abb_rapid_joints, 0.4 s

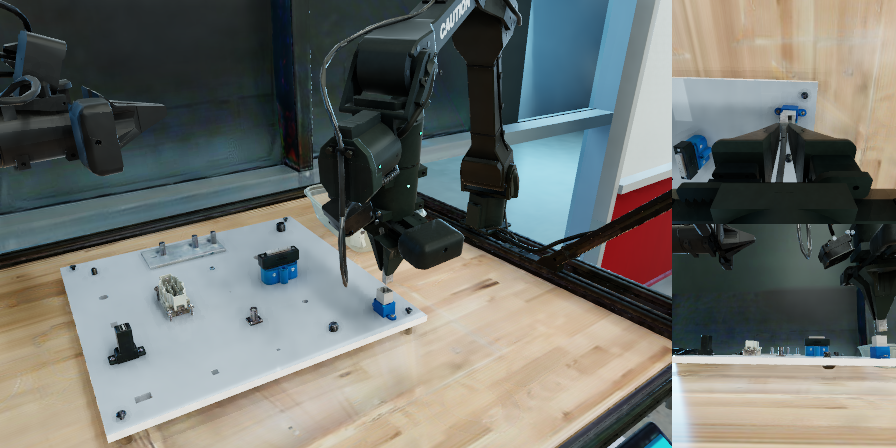R joints 23 113 91 -75 5 26, 321 118 98, -9 -13 -99, 4 99 -13, 8. Camera 699 557 402, -52 -76 -40, -83 56 0
MoveAbsJ [22.6,113.3,90.8,-74.8,5.2,25.5], vmax, fine, tool0;
g_MoveTo 8.2;

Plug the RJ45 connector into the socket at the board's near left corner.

MoveAbsJ [22.9,113.9,91.1,-74.0,5.2,25.9], vmax, fine, tool0;
g_MoveTo 0.0;
